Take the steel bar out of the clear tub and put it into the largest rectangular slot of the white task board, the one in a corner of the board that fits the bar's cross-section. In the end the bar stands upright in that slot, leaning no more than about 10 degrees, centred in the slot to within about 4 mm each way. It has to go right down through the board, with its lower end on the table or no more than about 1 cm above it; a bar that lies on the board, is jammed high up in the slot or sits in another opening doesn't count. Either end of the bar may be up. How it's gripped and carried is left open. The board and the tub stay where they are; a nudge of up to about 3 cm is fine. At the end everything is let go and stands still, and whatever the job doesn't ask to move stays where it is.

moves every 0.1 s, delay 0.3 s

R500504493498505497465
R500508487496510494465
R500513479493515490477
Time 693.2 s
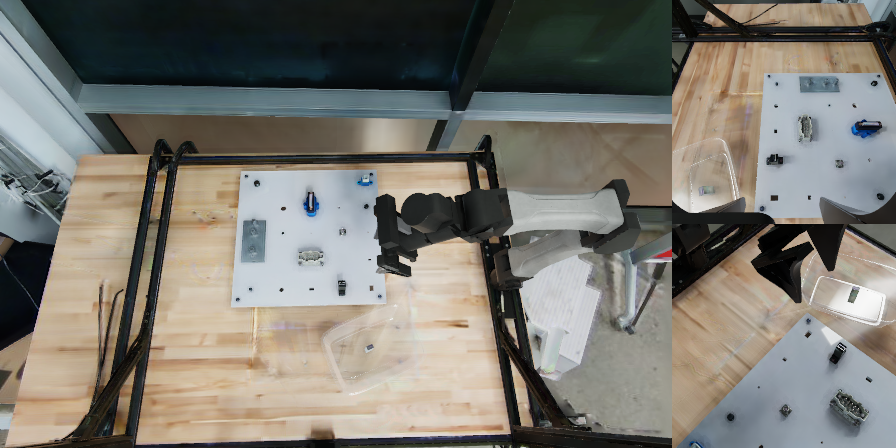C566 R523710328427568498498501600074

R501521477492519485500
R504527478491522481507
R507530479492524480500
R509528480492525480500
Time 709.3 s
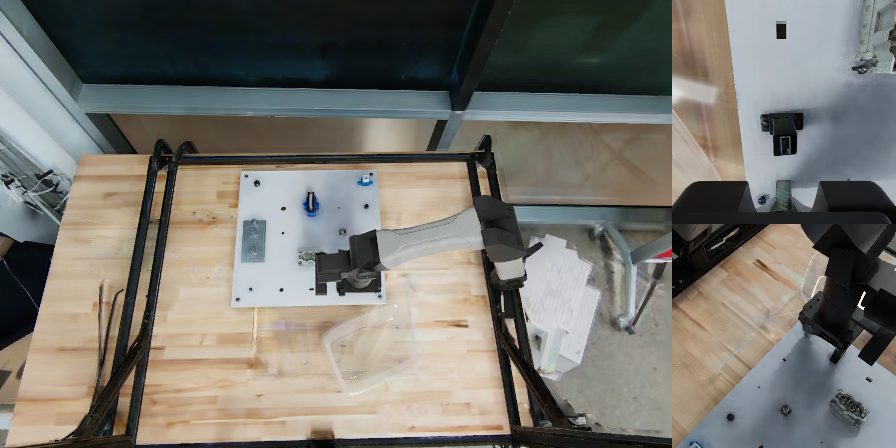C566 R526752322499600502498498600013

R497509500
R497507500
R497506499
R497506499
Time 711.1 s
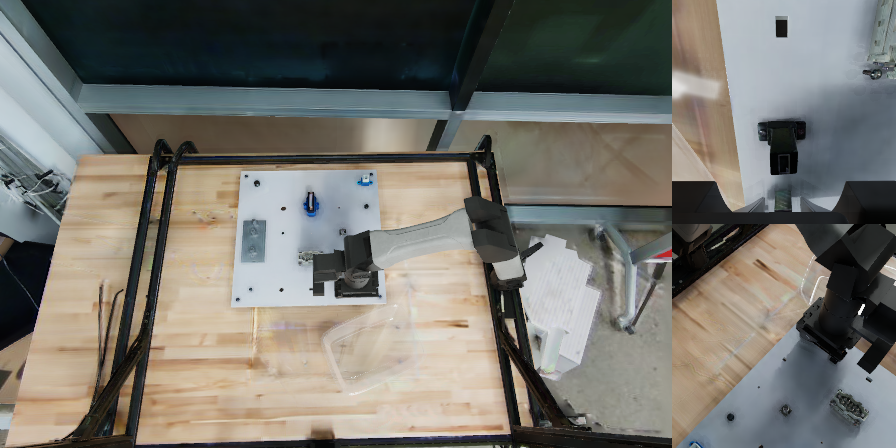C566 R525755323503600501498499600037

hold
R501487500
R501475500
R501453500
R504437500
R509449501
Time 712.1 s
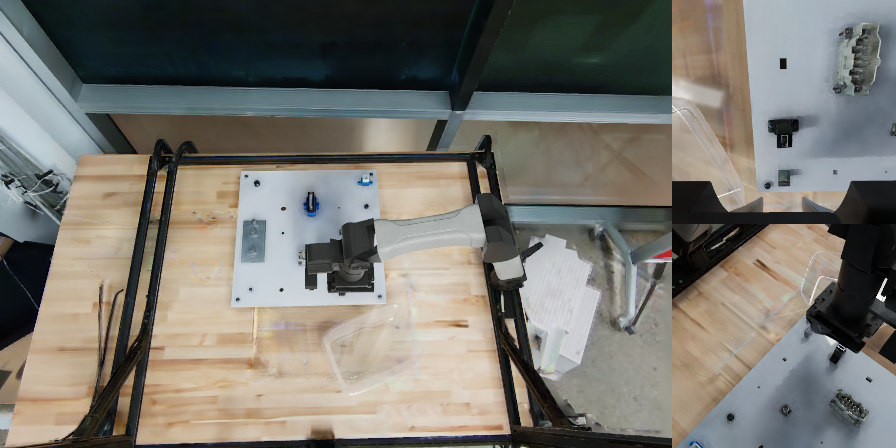C566 R520741322497600500498500600038

R509495500
R506496500
R503496500
R501497500
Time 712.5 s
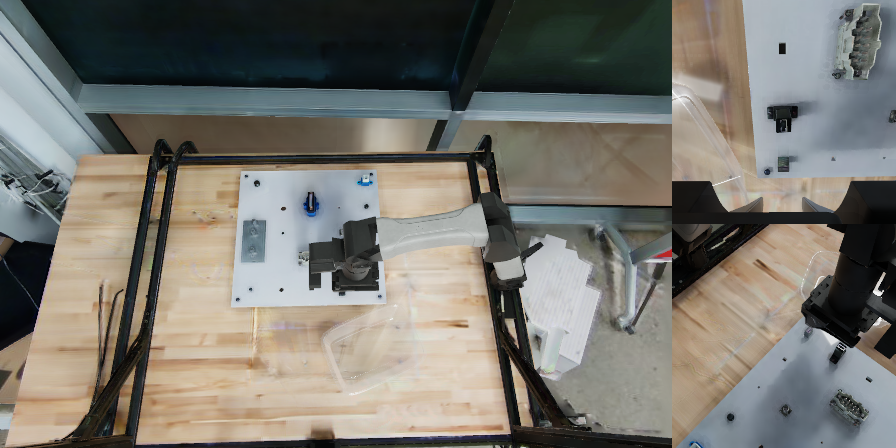C566 R524739322502600500498500600038

R500497500
R499497500
R499498500
hold
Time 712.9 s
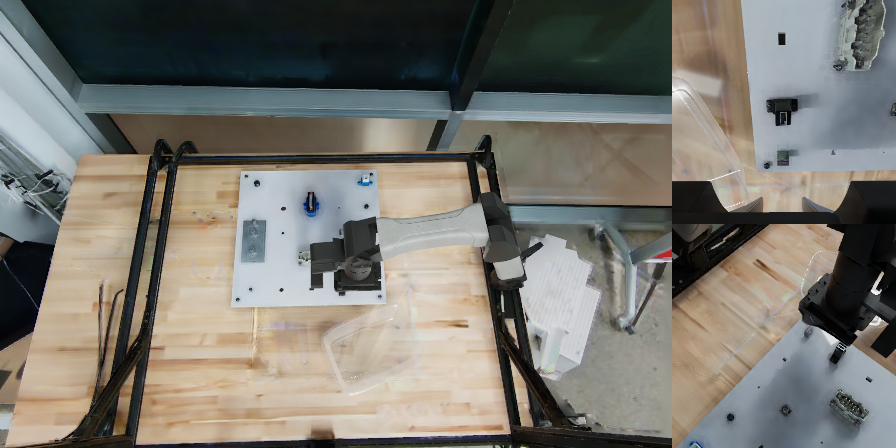C566 R525738323504600501498499600038

hold
hold
hold
hold
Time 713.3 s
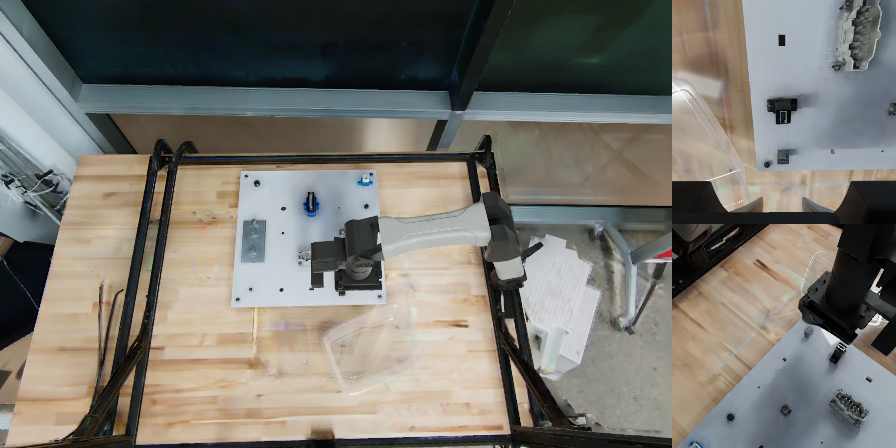C566 R525738323503600501498499600038

hold
hold
hold
hold
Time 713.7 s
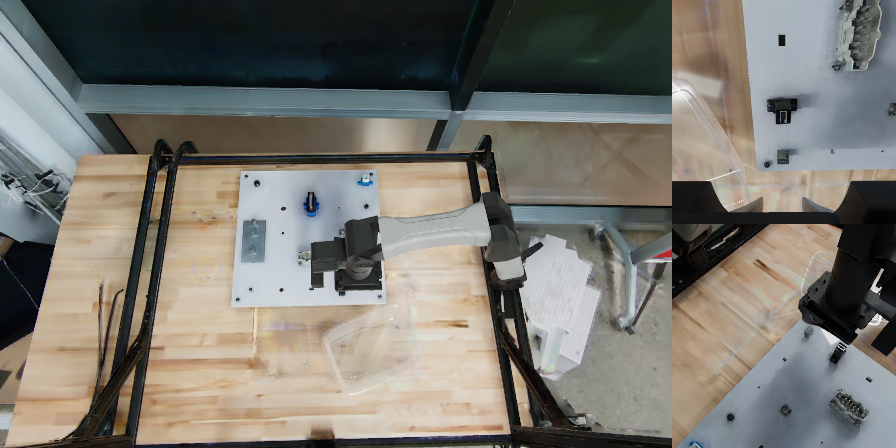C566 R525738323503600501498499600038

hold
hold
hold
hold
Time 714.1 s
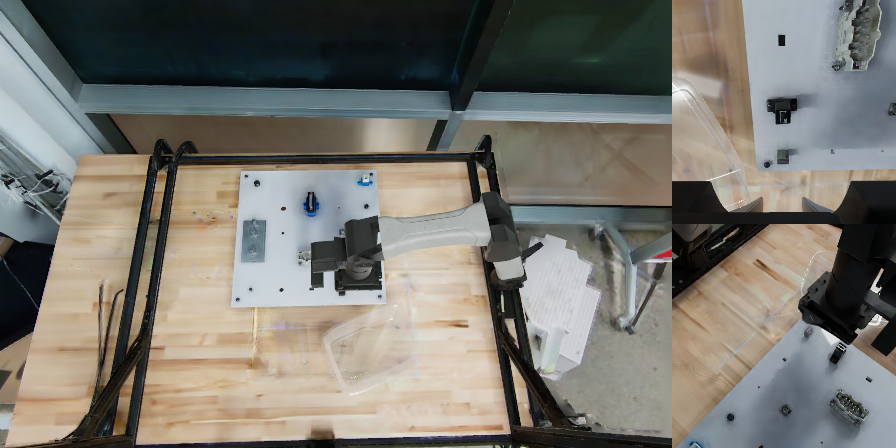C566 R525738323503600501498499600038

hold
hold
hold
hold
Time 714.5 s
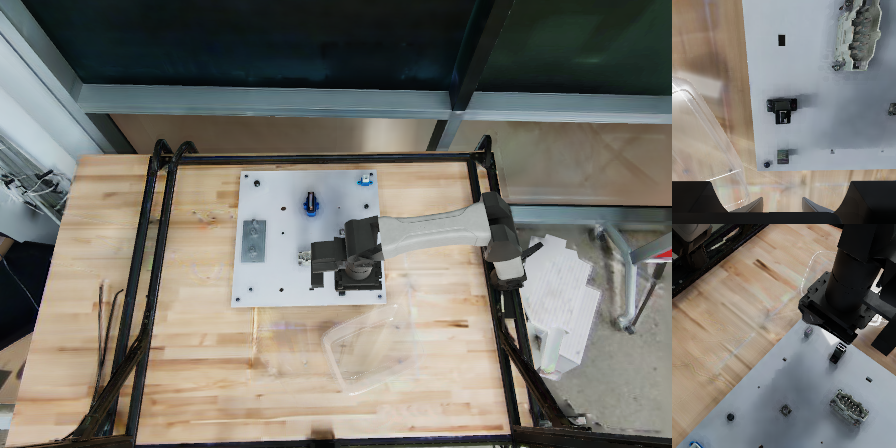C566 R525738323503600501498499600038

done
